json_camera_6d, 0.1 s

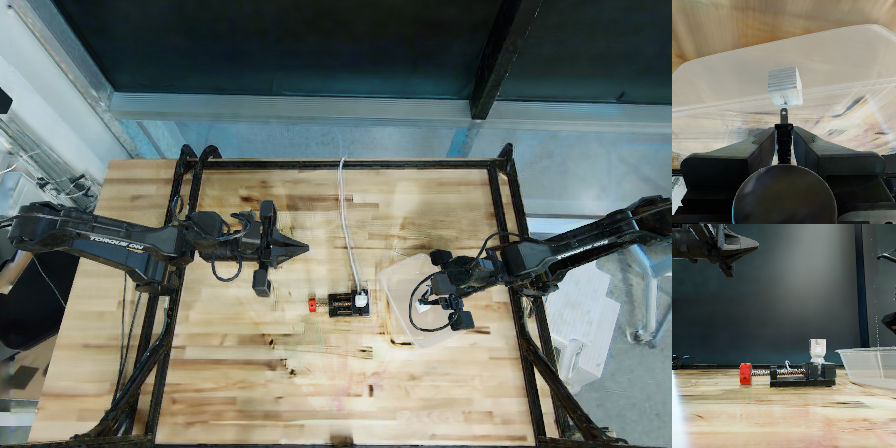R 220 180 973, -61 44 66, 17 89 -43, 14. Camera 1018, -1 -43 -90
{"arm": {"position": [0.220, 0.180, 0.973], "rotation": [0.772, 0.152, 0.617, 0.169, 0.887, -0.430], "gripper": 0.014}}

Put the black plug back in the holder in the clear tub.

{"arm": {"position": [0.223, 0.182, 0.979], "rotation": [0.774, 0.154, 0.615, 0.166, 0.887, -0.431], "gripper": 0.000}}
